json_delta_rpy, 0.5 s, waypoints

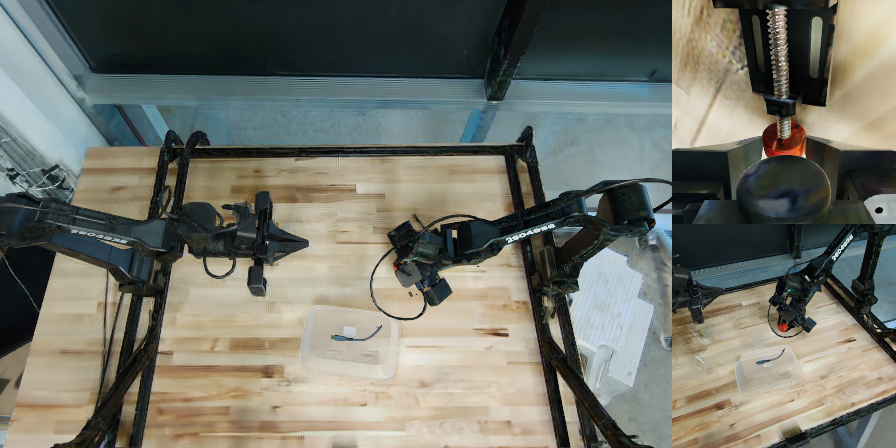R 331 -31 26, 45 -12 -89, -52 77 -36, 35. Camera 466 324 1030, 2 -43 -90, -100 0 -2

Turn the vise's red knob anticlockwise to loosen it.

{"arm": {"position": {"x": 4.4, "y": -5.7, "z": 0.7}, "rotation": {"roll": 42.4, "pitch": 24.7, "yaw": 10.0}, "grip": 0.28}}
